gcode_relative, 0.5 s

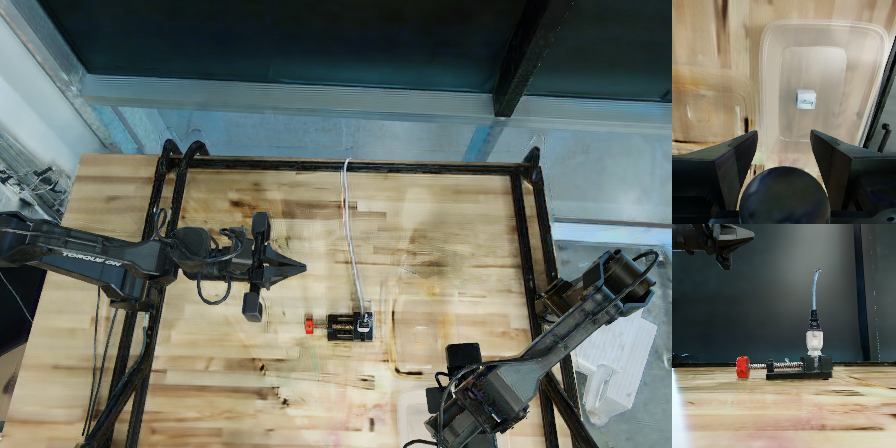R 236 206 135, -2 0 -100, -9 100 0, 50. Camera 473 269 1082, 1 -40 -91, -100 -3 0

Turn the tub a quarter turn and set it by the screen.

G91 G1 X0.8 Y-1.4 Z3.2 A0.2 B-0.1 C0.1 S50.2
